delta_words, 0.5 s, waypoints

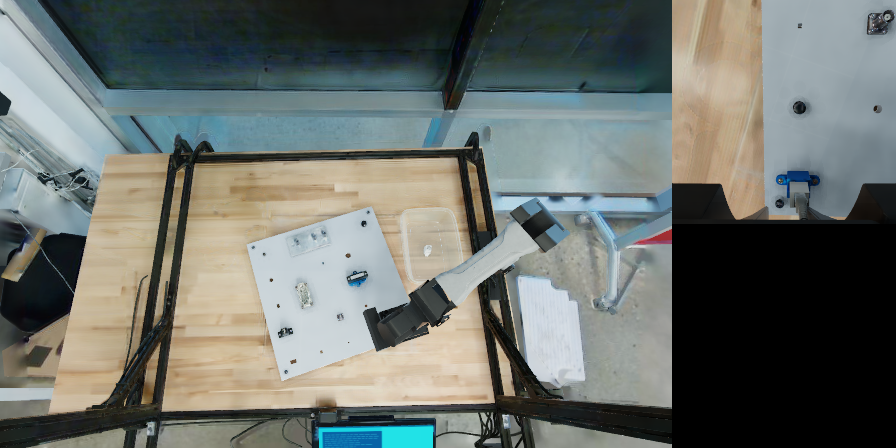R 187 1022 135, -17 98 -10, -31 4 95, 31. Camera 1096, 0 93 37, 100 0 0

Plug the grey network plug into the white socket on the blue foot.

R left 6 up 25 away 6 tipaway 2 tipleft 2 open 2
